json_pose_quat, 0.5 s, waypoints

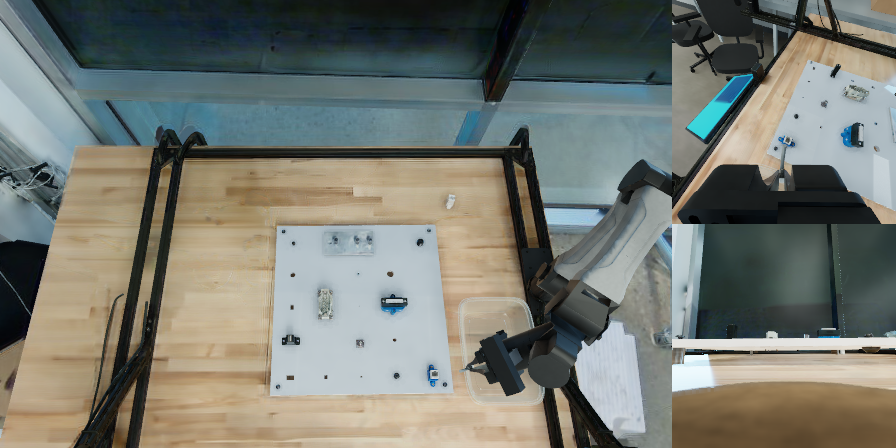R 208 182 119, 69 22 -69, 38 -92 7, 6. Camera 485 283 1040, -1 -40 -92, -100 0 1
{"arm": {"position": [0.208, 0.182, 0.119], "rotation": [0.042, -0.900, -0.191, -0.390], "gripper": 0.006}}

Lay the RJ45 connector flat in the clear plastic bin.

{"arm": {"position": [0.164, 0.156, 0.116], "rotation": [0.044, -0.909, -0.341, -0.234], "gripper": 0.000}}
